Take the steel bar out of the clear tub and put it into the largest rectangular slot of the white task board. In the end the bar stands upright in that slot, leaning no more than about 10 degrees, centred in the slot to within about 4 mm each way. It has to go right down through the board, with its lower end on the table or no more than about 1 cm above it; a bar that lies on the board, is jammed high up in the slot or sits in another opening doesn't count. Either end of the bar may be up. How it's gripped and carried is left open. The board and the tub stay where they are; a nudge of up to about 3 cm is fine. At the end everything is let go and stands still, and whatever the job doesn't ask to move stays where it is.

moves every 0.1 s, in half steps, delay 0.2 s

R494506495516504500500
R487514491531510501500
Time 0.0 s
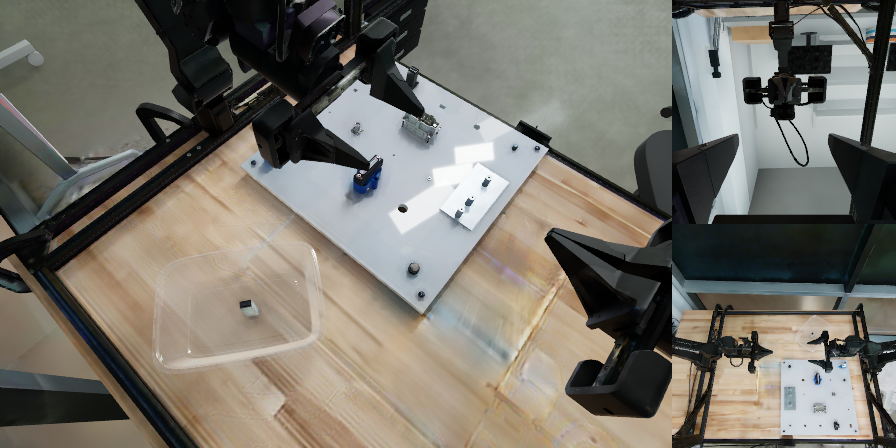C563 R512567311574509434567497574080

R476520485540514500493
R472524481538516499493
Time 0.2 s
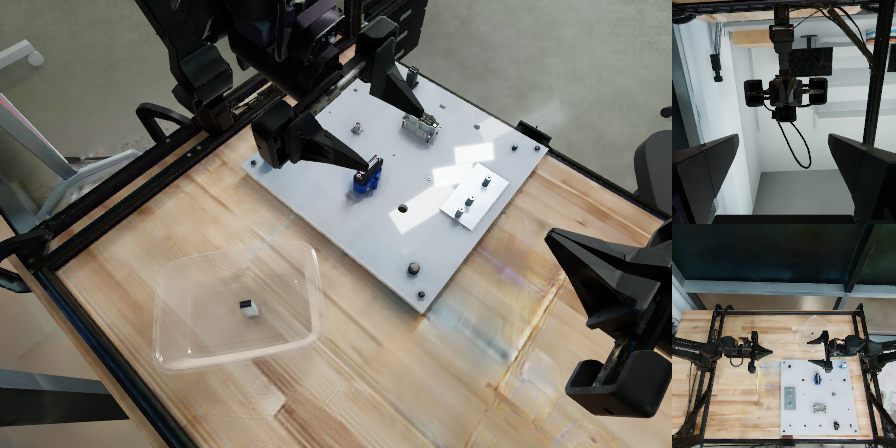C563 R512568310573514433568492573080

R470524479538516499492
R472524481538516499495
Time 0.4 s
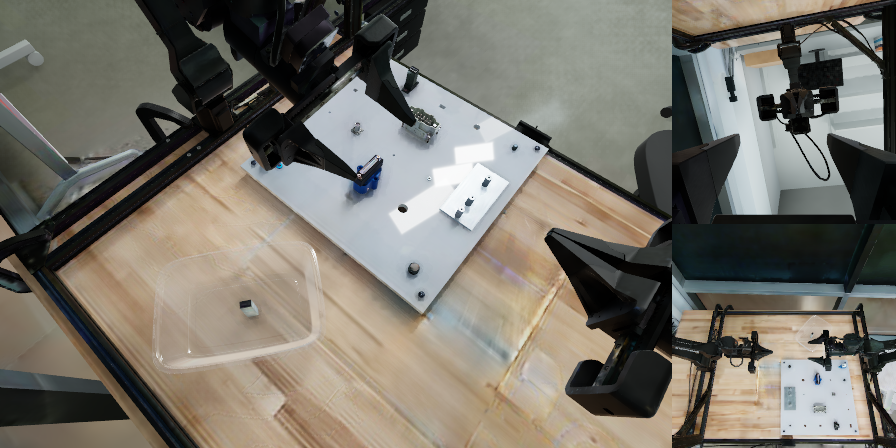C563 R509570309569523432572483567076

R472524481535518499494
R472526481535518499500
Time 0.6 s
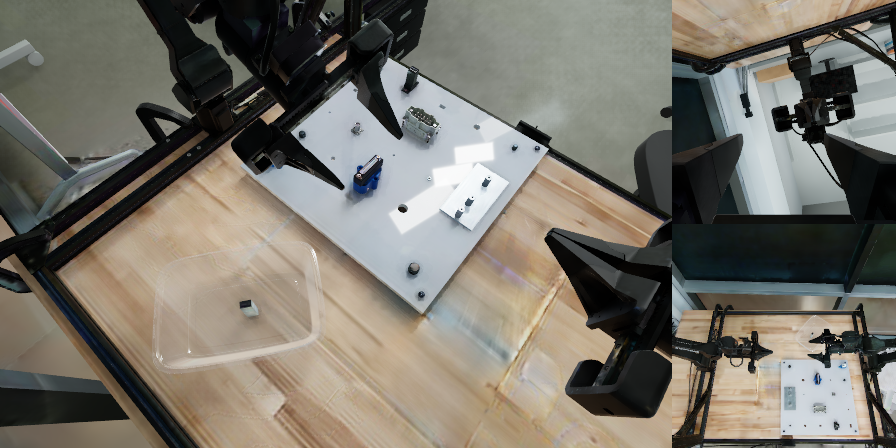C563 R506573307565532431576474560071

R472524481535520496494
R470524479535522496500
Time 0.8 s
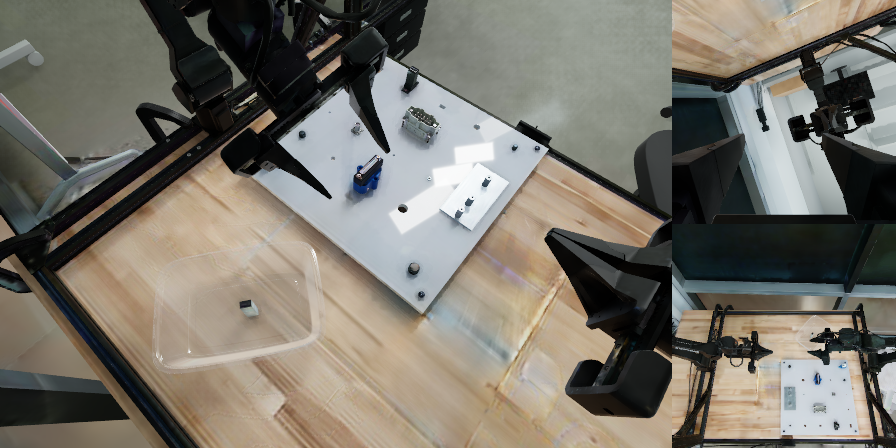C563 R503575305561540432579467551068

R473524482534522498494
R470524482534522498500
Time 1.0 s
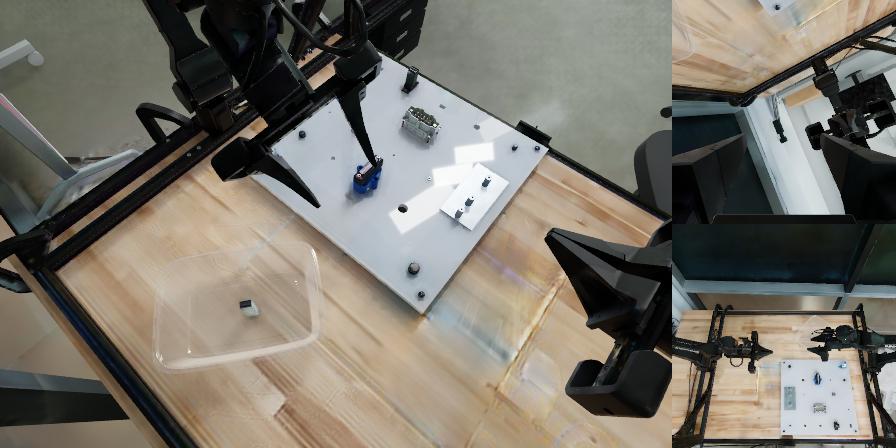C563 R500578303557548433582460541065

R470526482534524498494
R470524482532524496495
